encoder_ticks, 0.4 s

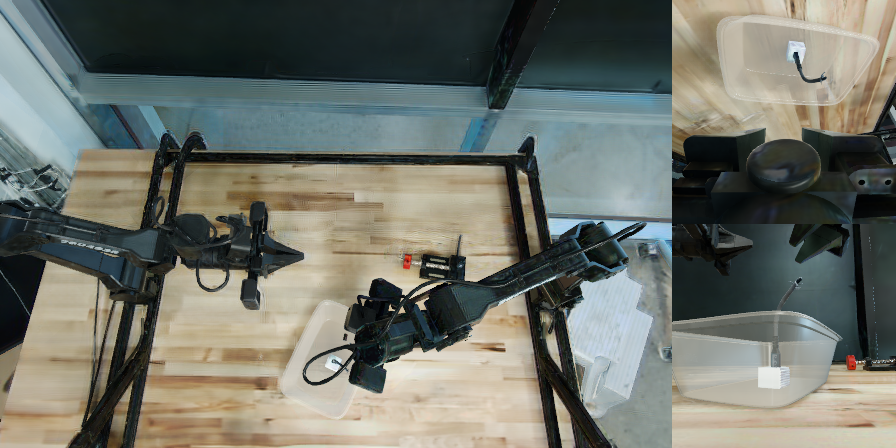R joints 23 103 88 -42 18 32, 441 127 183, 59 -8 -80, 23 97 7, 36. Camera 465 296 1044, 1 -42 -91, -100 -2 0
2307,3221,3045,1570,2254,2410,36

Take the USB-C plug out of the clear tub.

2295,3456,3331,1339,2174,2473,36
